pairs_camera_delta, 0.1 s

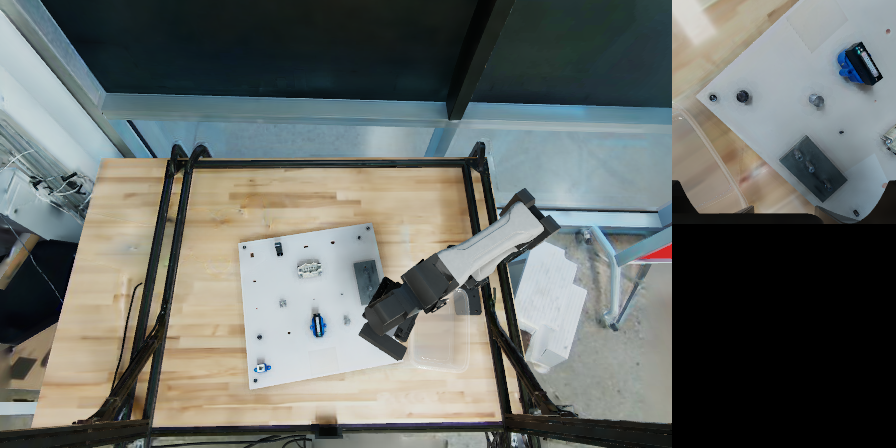R 130 173 915, -22 40 89, -84 -54 4, 52. Camera 1067, 2 -41 -91

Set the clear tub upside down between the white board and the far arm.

position x=+39 y=+26 z=+30 rotation rx=+2.1 ry=+8.3 rz=-19.4 grip=-7
